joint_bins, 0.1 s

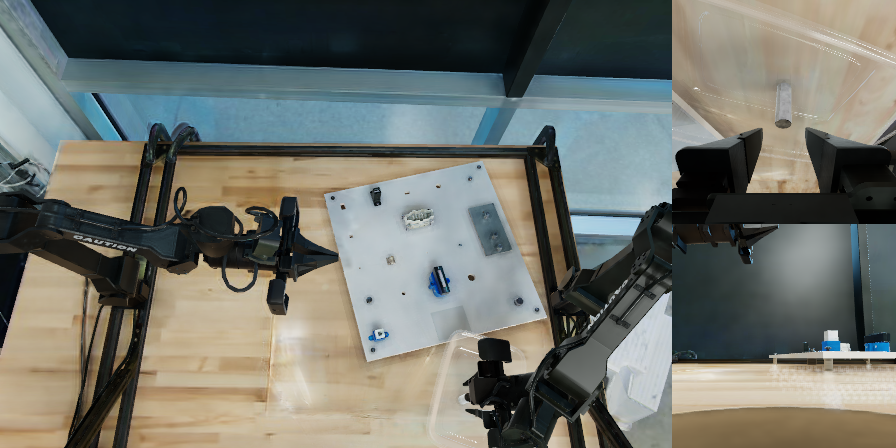R joints 54 86 48 -34 24 49, 234 201 68, 49 -1 -87, -1 100 -2, 40. Camera 486 304 1043, 0 -42 -91, -100 -2 1

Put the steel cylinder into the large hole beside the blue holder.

128 129 126 130 128 128 127
